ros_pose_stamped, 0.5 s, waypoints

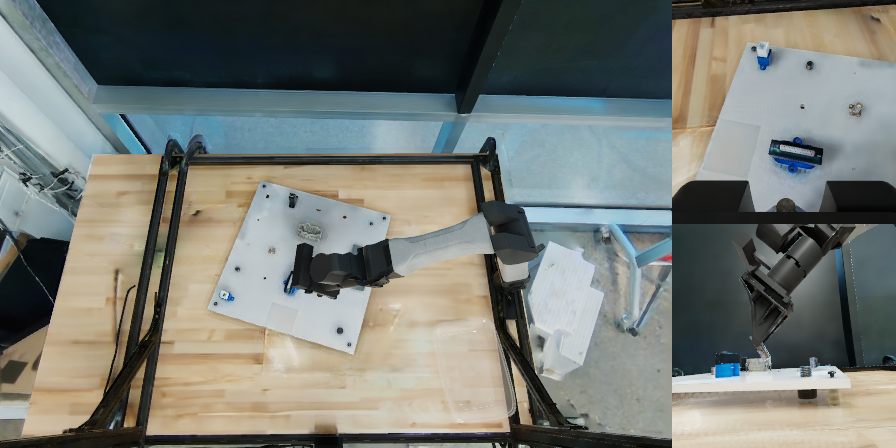R 494 36 89, 69 -8 -72, -11 -99 0, 13. Camera 448 294 1081, -1 -39 -92, -100 0 1
pose: {position: {x: 0.4935, y: 0.0357, z: 0.0893}, orientation: {x: 0.926, y: -0.048, z: 0.375, w: 0.022}}
gripper: {position: 0.0129}

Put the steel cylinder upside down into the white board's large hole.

pose: {position: {x: 0.4901, y: 0.0367, z: 0.0852}, orientation: {x: 0.932, y: -0.042, z: 0.361, w: 0.015}}
gripper: {position: 0.0000}
